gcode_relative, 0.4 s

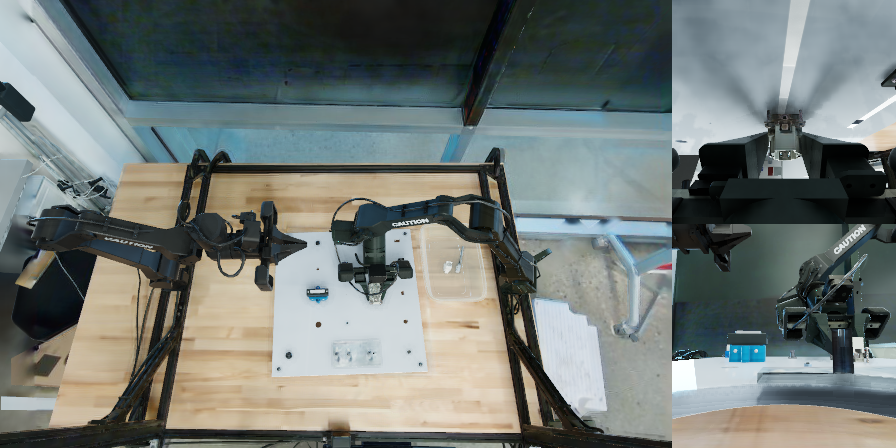R 372 47 44, -5 73 -69, -100 -6 1, 32. Camera 454 298 1027, 2 -42 -91, -100 -2 -2

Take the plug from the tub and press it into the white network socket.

G91 G1 X26.3 Y1.1 Z-0.9 A-0.5 B0.5 C-8.9 S0.0
